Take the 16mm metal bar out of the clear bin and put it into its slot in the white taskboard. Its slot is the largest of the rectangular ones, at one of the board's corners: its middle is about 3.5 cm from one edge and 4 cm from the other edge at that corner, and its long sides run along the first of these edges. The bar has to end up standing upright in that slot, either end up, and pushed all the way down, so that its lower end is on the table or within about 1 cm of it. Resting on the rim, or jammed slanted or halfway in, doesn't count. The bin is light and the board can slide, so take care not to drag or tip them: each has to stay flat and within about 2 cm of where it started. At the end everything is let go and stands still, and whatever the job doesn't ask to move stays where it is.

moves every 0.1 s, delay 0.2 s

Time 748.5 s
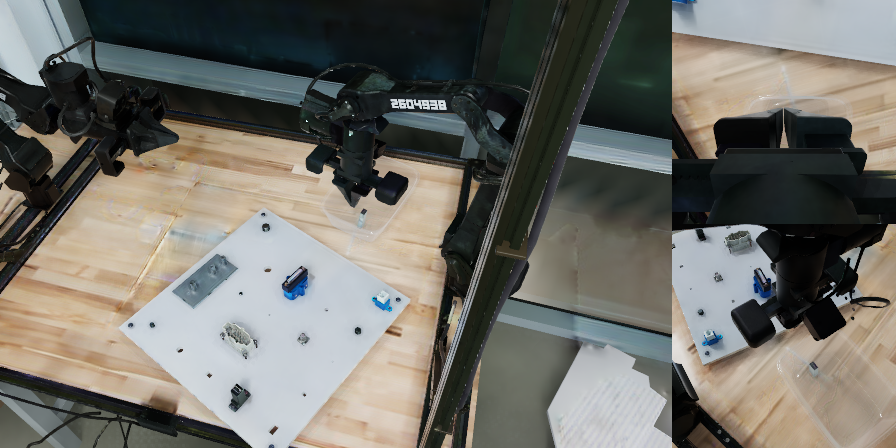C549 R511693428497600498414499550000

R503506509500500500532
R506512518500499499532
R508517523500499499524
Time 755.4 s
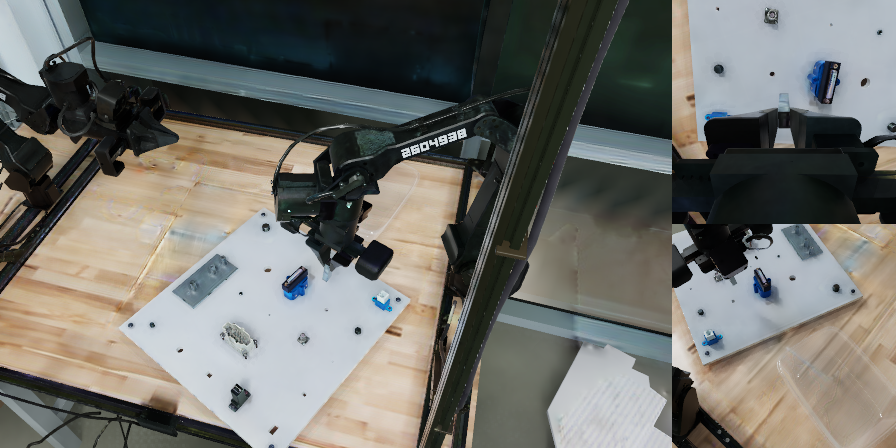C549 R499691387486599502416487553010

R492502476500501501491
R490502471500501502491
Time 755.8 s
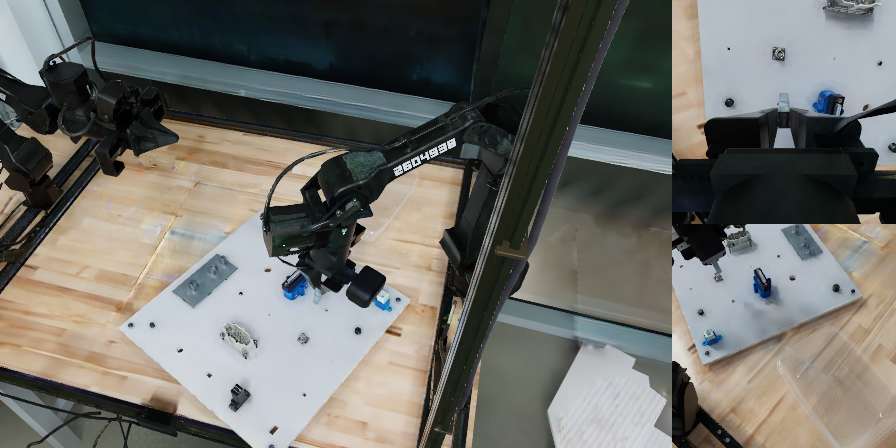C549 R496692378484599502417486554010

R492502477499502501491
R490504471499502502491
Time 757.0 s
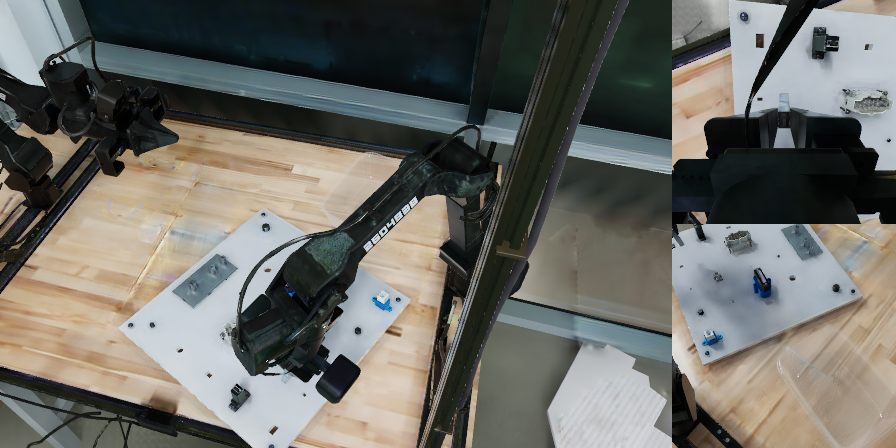C549 R485697345479598504420480557010

R496504489500501501491
R496505488500502502491
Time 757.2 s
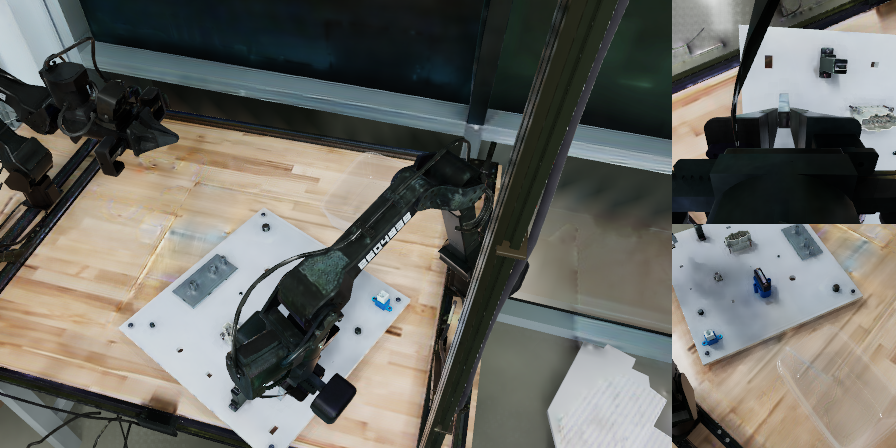C549 R484699338478598503421480558010

R496506487
R496504489
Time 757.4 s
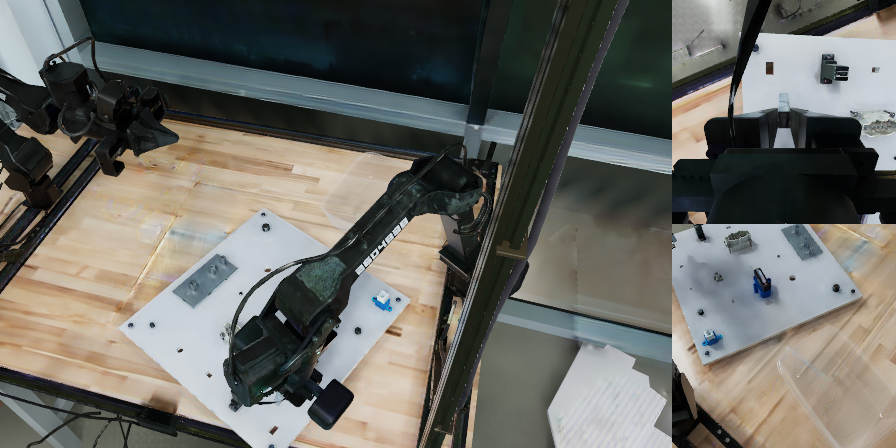C549 R483700336477597503422480559010

R496503492
R497503495500501501491
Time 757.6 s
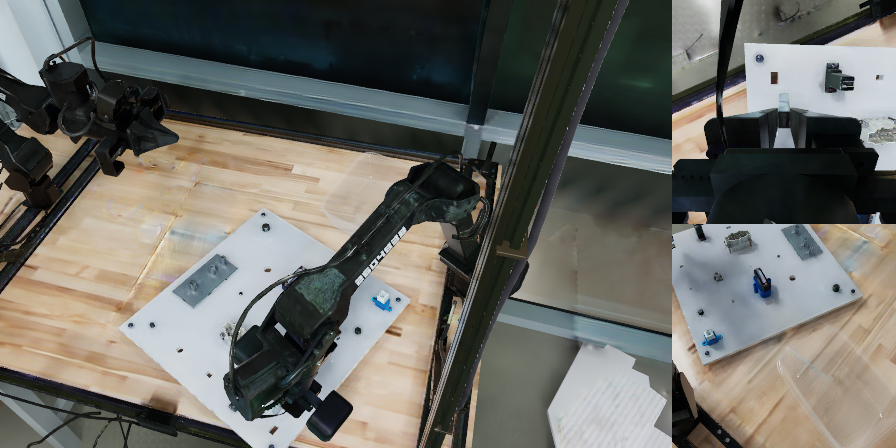C549 R482702333476597504422479559010

R499504497
R499505497500501501491
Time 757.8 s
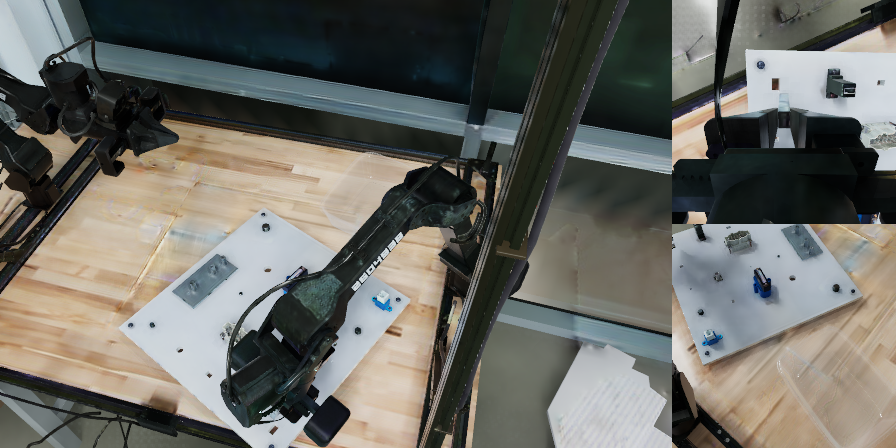C549 R481702332476597504422479559010

R499505497
R499505497499501501491
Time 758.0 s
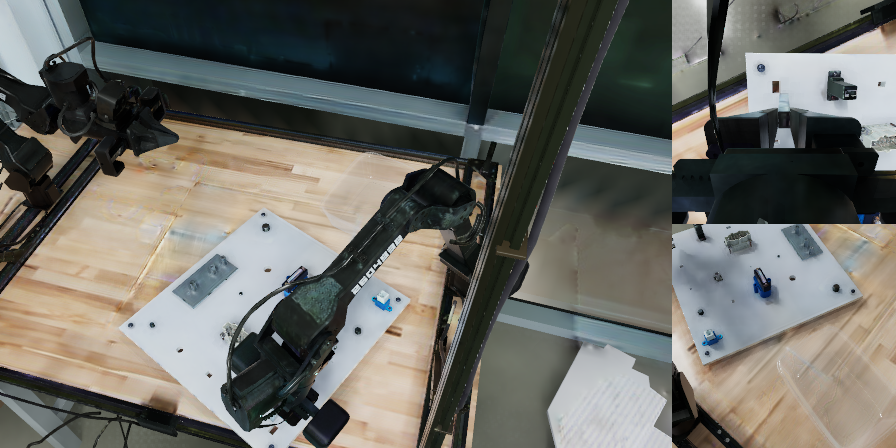C549 R481703331476597504423478560010

R499504498
R499502499
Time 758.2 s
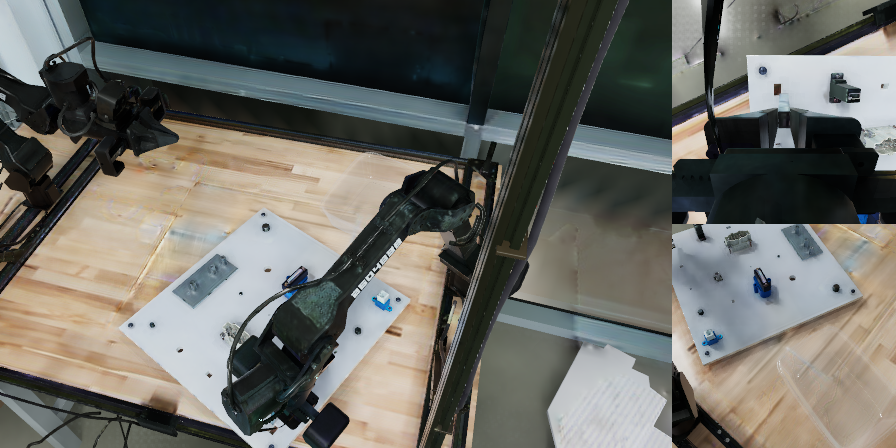C549 R481704331475597504423478560010

hold
hold
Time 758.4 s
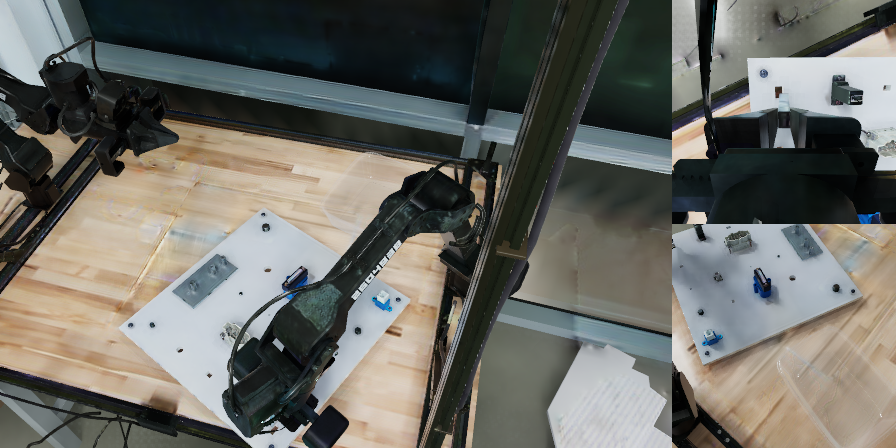C549 R481705330475597503424478561010

hold
R498504498500500502491
R495508495499501503491
R497511497
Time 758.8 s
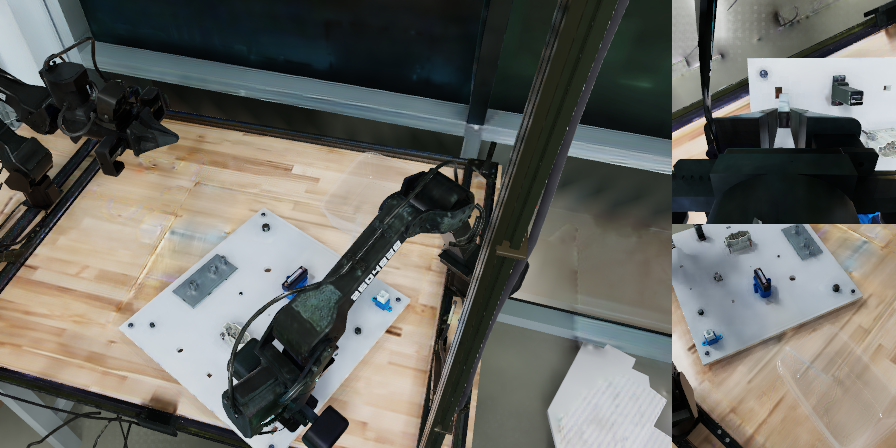C549 R481705330475597503424478561010

R499511499
R500508500
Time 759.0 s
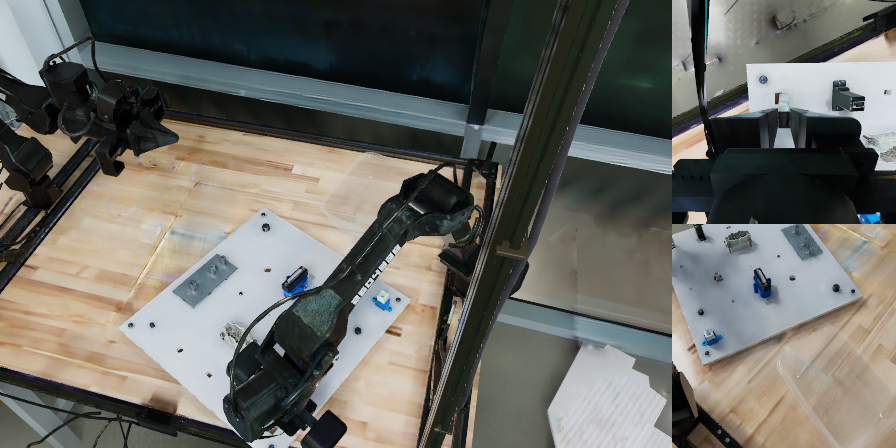C549 R480707329473596503425477561010

R500505500
R501502500
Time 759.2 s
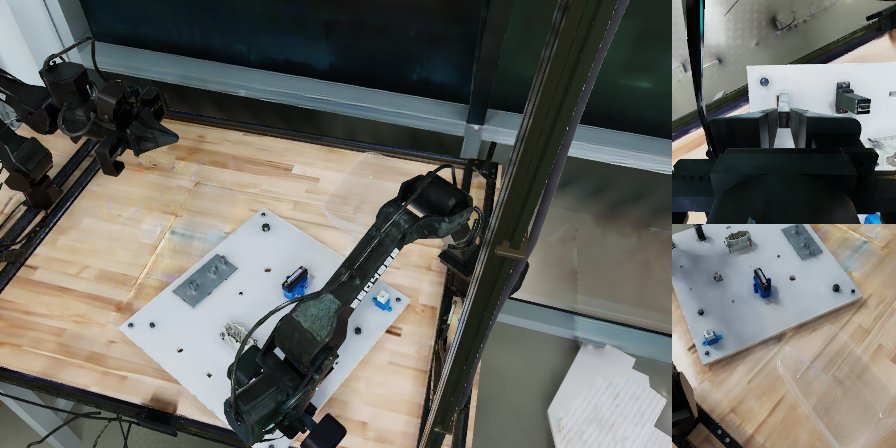C549 R480709329473596503425477562010

R502502501
R503501501
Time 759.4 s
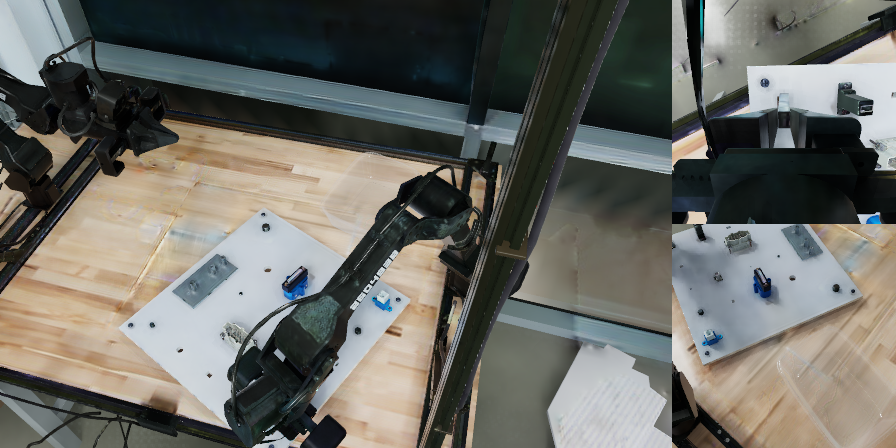C549 R480710329472596503425477562010

R505501501
R506501501
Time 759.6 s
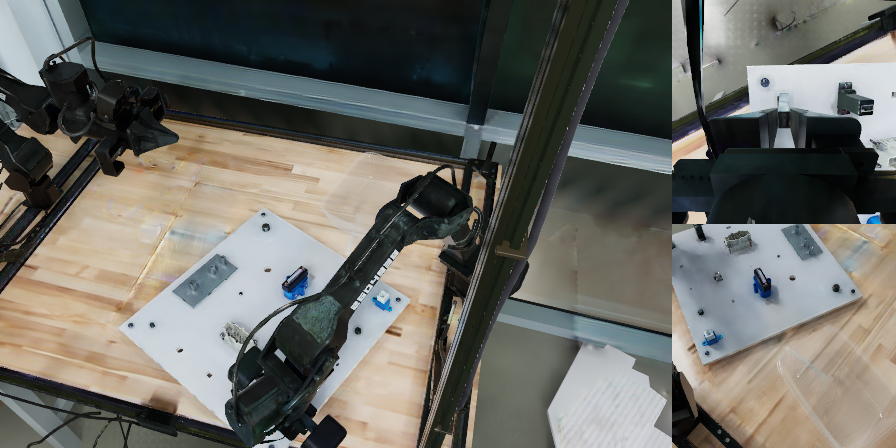C549 R480710329472596503425477562010

R506501501
R504501501
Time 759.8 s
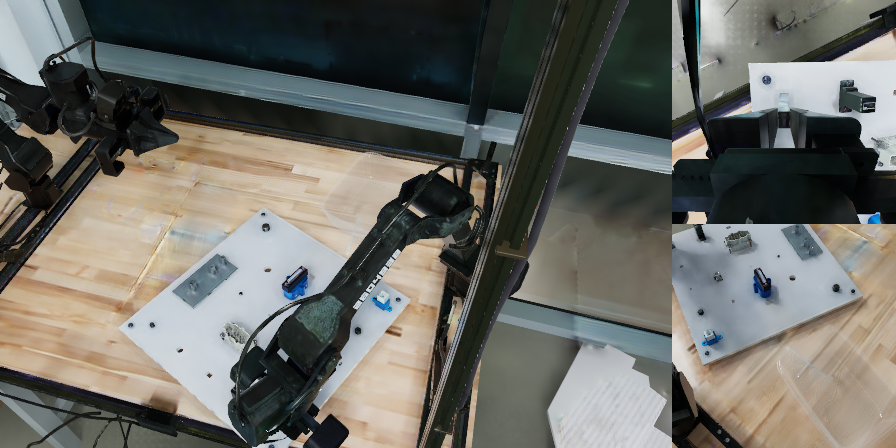C549 R481710329472596503425476562010

R502501501500500499491
R498502501499500490491
